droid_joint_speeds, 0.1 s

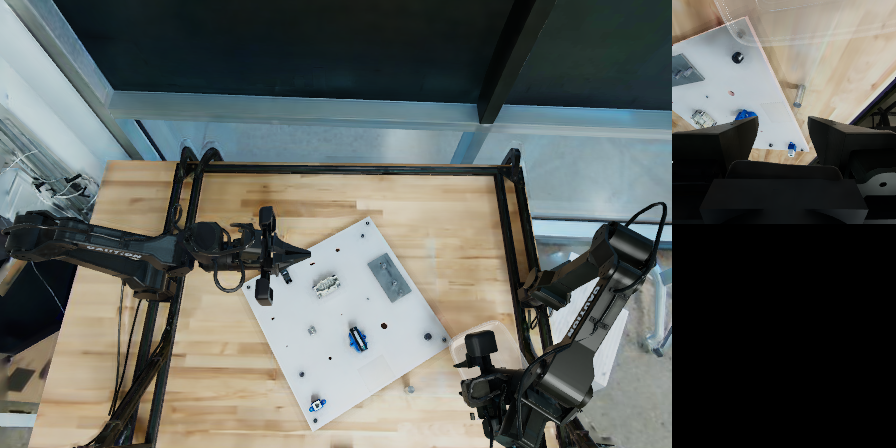R joints 57 89 68 -60 28 42, 228 205 156, 47 -14 -87, -16 96 -25, 49. Camera 477 272 1062, 1 -41 -91, -100 0 0

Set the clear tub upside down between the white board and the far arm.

[0.32, 0.53, 0.47, -0.50, -0.28, 0.38, 0.45]
